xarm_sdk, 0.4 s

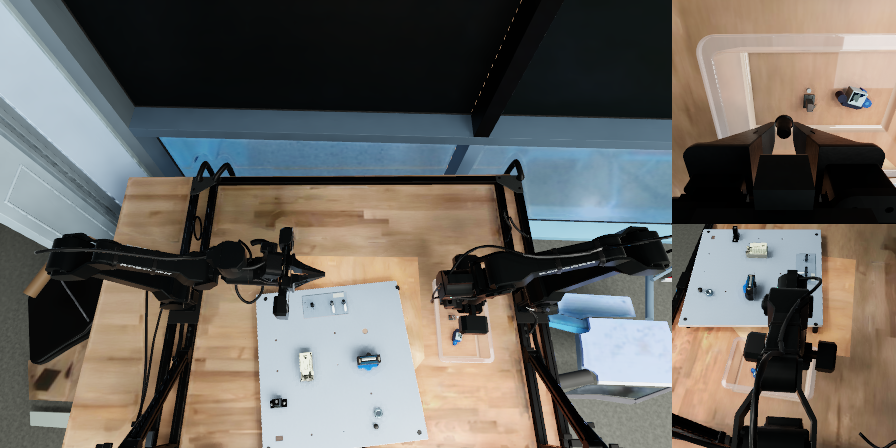R 194 15 72, 8 -1 -100, 0 100 0, 14. Camera 489 262 1089, 2 -41 -91, -100 -2 -1
arm.set_servo_cartesian([193.5, 15.5, 71.7, -179.7, 4.8, 179.8])
arm.set_gripper_position(152)

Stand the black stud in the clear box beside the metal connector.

arm.set_servo_cartesian([193.4, 15.5, 40.3, -179.7, 4.8, 180.0])
arm.set_gripper_position(0)
